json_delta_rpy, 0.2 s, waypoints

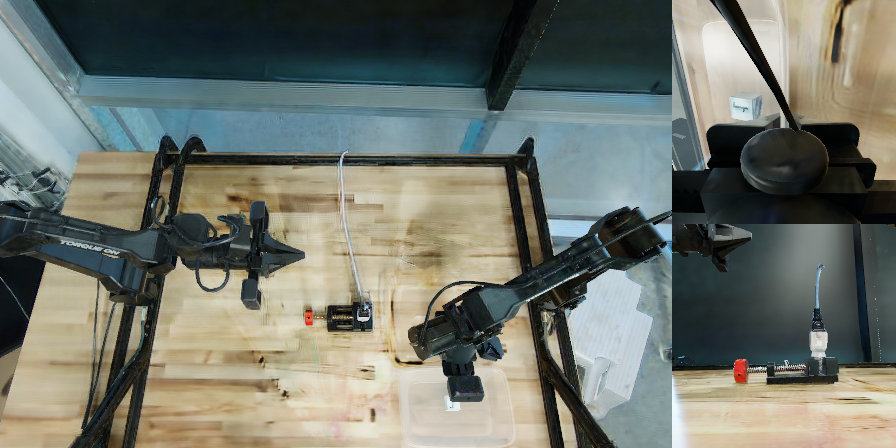R 241 171 61, -1 38 -92, 3 -92 -38, 2. Camera 472 299 1040, 1 -42 -91, -100 -2 0

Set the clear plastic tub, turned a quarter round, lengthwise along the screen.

{"arm": {"position": {"x": 3.1, "y": 10.9, "z": -1.5}, "rotation": {"roll": 0.0, "pitch": -0.1, "yaw": 2.3}, "grip": 0.00}}
